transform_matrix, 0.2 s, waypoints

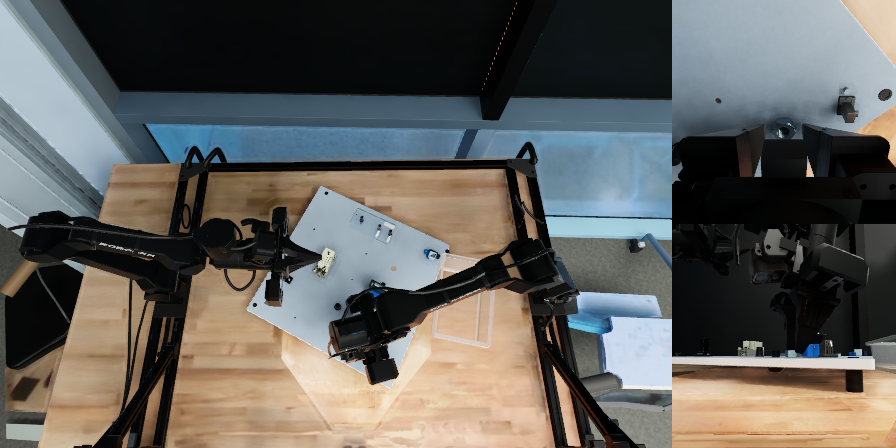R 438 133 48, 19 5 -98, -28 96 -1, 31. Camera 480 311 1054, 2 -43 -90, -100 -1 -2
matrix: -0.941 -0.279 0.192 0.438 -0.275 0.960 0.047 0.133 -0.198 -0.009 -0.980 0.048; gripper: 0.031

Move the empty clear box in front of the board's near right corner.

matrix: -0.945 -0.264 0.193 0.428 -0.261 0.964 0.044 0.127 -0.198 -0.009 -0.980 0.070; gripper: 0.030
